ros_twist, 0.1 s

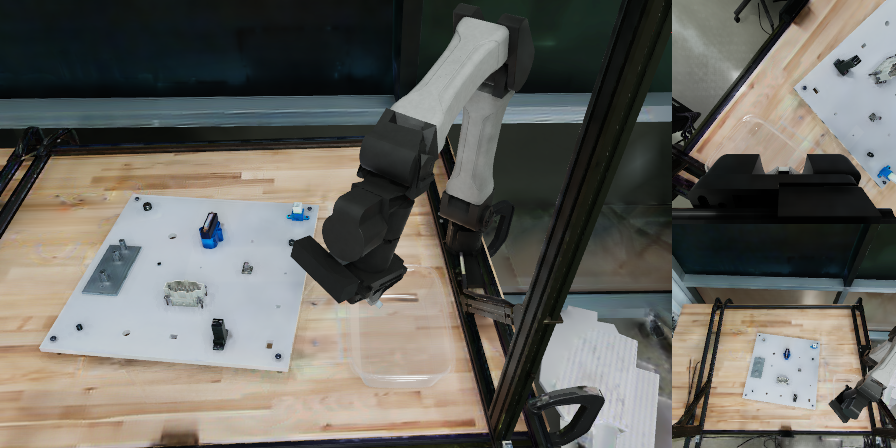R 191 205 118, 25 6 -97, 63 -77 12, 14. Camera 260 744 727, -3 -75 -66, -100 4 0

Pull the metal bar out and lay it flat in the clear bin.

twist: {linear: {x: -0.056, y: -0.007, z: -0.112}, angular: {x: -0.18, y: 0.36, z: 0.58}}
gripper: {position: 0.010}
